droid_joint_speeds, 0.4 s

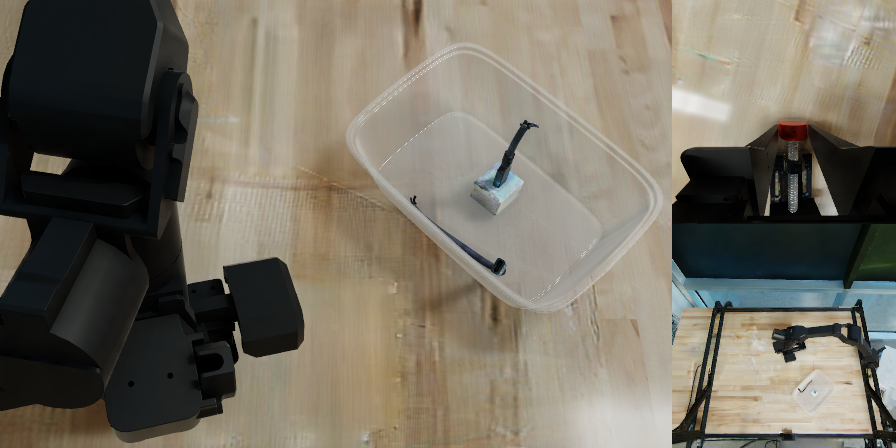R joints -9 127 98 -44 0 -25, 485 -78 30, 28 -4 -96, 26 -96 12, 33. Camera 637 38 556, -47 1 -88, -1 100 1

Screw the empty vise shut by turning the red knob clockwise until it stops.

[0.23, -0.15, -0.40, 0.47, 0.64, 0.01, 0.66]
